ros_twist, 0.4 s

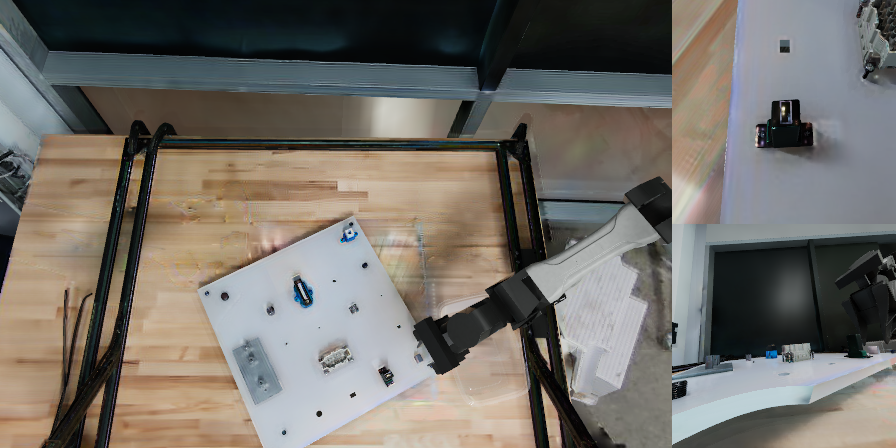R 250 141 64, 60 33 -73, 47 -88 -1, 36. Camera 452 269 1052, -2 -38 -93, -100 0 2

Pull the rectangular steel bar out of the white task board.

twist: {linear: {x: 0.010, y: 0.006, z: -0.028}, angular: {x: 0.09, y: -0.18, z: -0.01}}
gripper: {position: 0.035}
